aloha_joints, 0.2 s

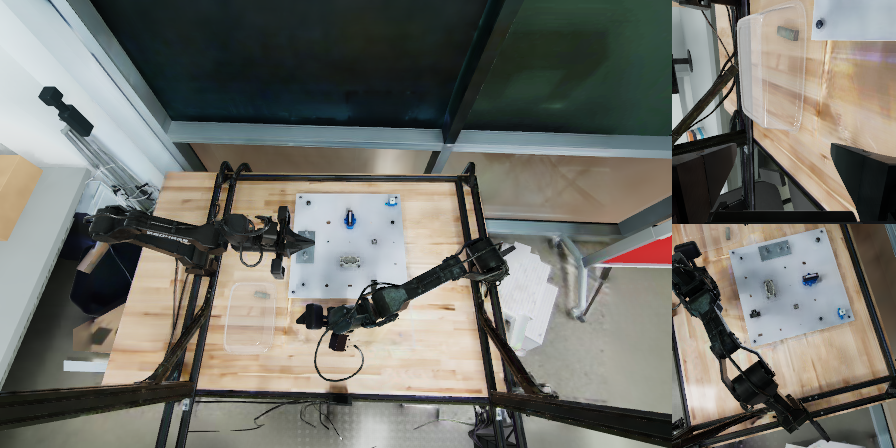R joints 23 120 84 1 16 -79, 548 183 122, 83 6 -55, -55 -4 -83, 79. Camera 456 298 1015, 3 -42 -91, -100 -3 -2
[0.408, 2.087, 1.459, 0.018, 0.279, -1.380, 0.99]

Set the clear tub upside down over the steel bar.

done
